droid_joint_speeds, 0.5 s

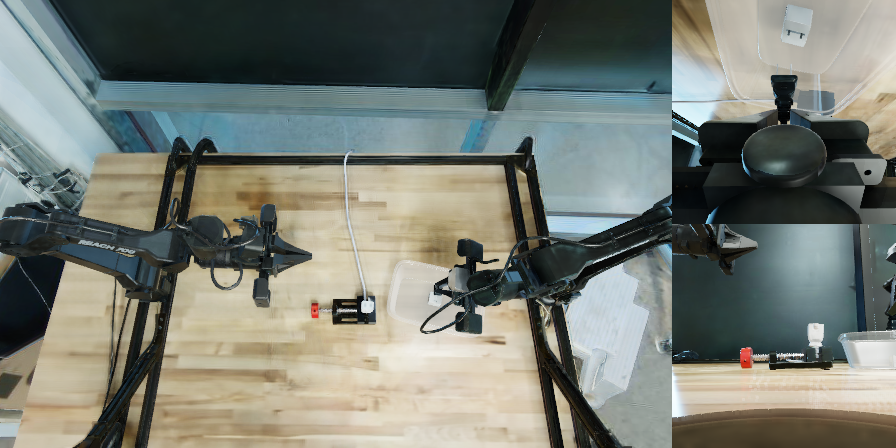R joints 18 56 31 -28 21 13, 262 19 111, 65 -17 -74, 9 99 -14, 10. Camera 467 295 1034, 2 -42 -91, -100 -2 -2

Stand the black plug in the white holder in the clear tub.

[0.00, 0.00, -0.12, 0.13, 0.01, 0.22, 1.00]
